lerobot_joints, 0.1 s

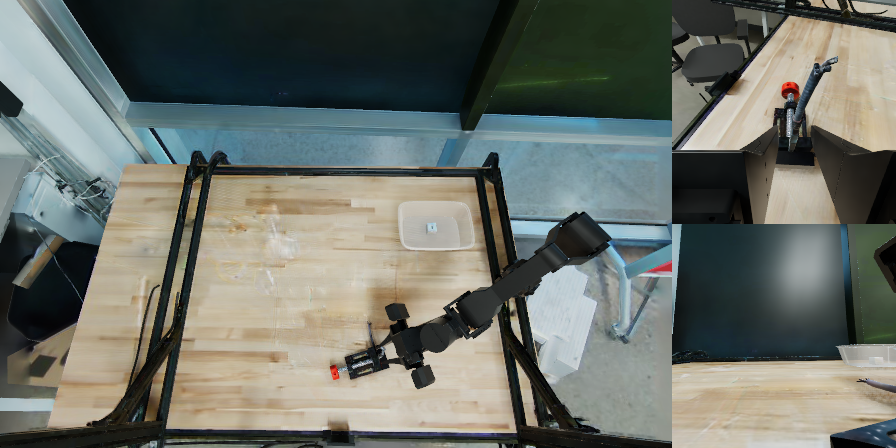R joints 33 88 41 8 11 8, 360 192 96, 75 25 -61, 33 -94 2, 29. Camera 473 300 1036, 0 -43 -90, -100 -1 0
{"j1.pos": 32.8, "j2.pos": 87.6, "j3.pos": 41.1, "j4.pos": 8.2, "j5.pos": 11.1, "j6.pos": 7.6, "grip.pos": 34}

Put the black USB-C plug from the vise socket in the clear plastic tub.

{"j1.pos": 32.5, "j2.pos": 88.7, "j3.pos": 41.4, "j4.pos": 8.9, "j5.pos": 10.7, "j6.pos": 7.4, "grip.pos": 34}
